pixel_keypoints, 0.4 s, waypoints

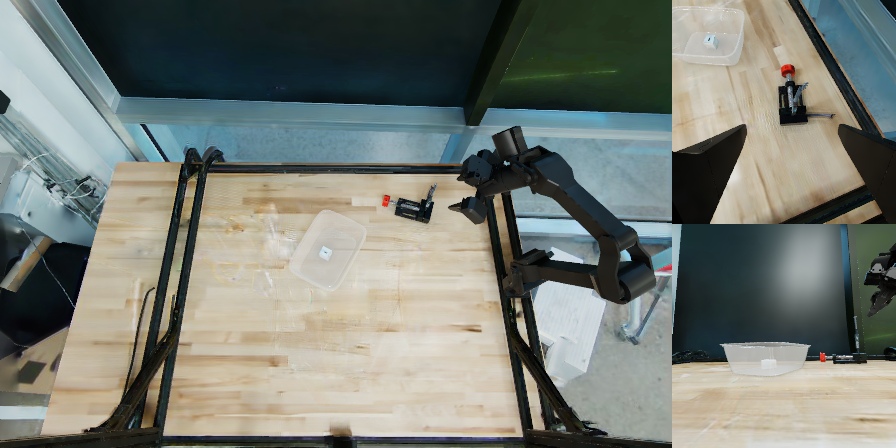R 305 -78 1007, -56 17 81, 37 -83 42, 86. Camera 1055, 0 -42 -91

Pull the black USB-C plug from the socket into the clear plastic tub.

R640440566599484559606435557
